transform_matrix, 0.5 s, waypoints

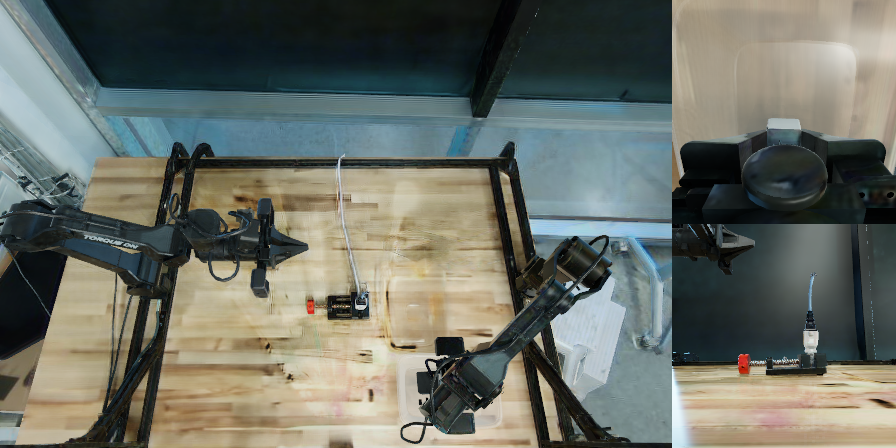R 232 235 33, 0 0 -100, -1 100 0, 28. Camera 484 327 1049, -1 -44 -90, -100 0 1
matrix: -1.000 -0.008 -0.001 0.232 -0.008 1.000 -0.002 0.235 0.001 -0.002 -1.000 0.033; gripper: 0.028

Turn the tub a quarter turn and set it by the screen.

matrix: -0.998 -0.067 -0.001 0.234 -0.067 0.998 -0.001 0.241 0.001 -0.001 -1.000 0.023; gripper: 0.000
